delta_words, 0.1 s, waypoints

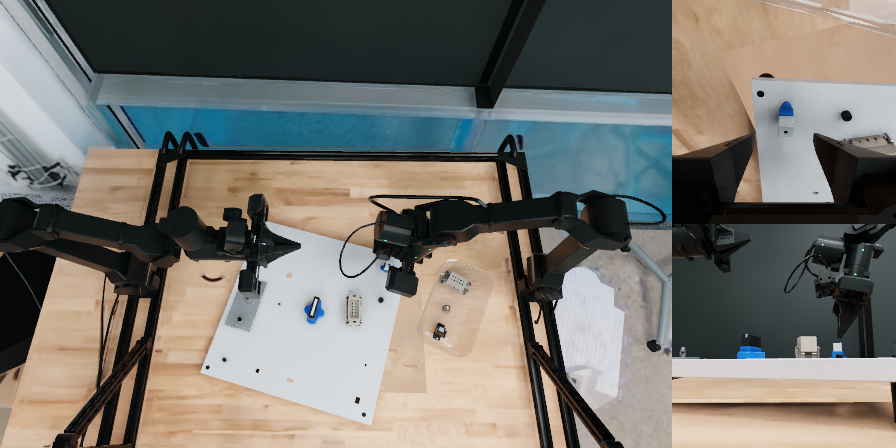R 135 938 341, -25 97 6, -23 0 -97, 58. Camera 1029, 0 91 42, 100 0 0

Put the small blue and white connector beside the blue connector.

R near 2 tipaway 0 open 1
